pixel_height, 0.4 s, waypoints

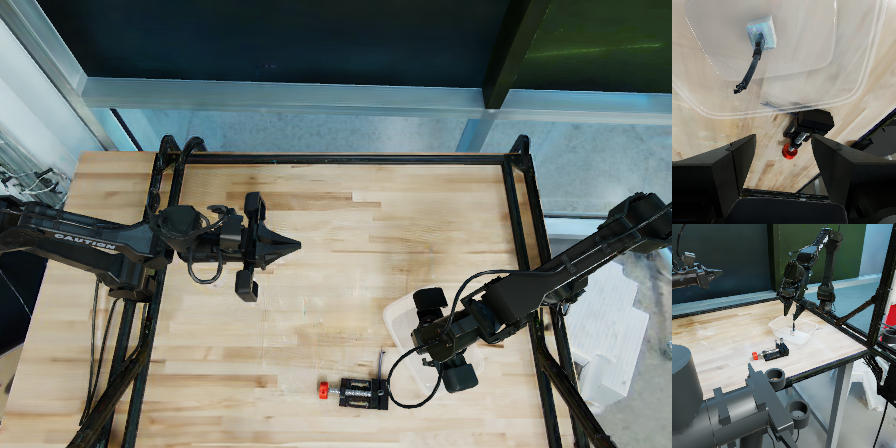R 169 908 164, -40 91 -11, 27 1 -96, 51. Camera 1032, 0 90 43, 100 0 0

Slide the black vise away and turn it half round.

R380386116505536471527
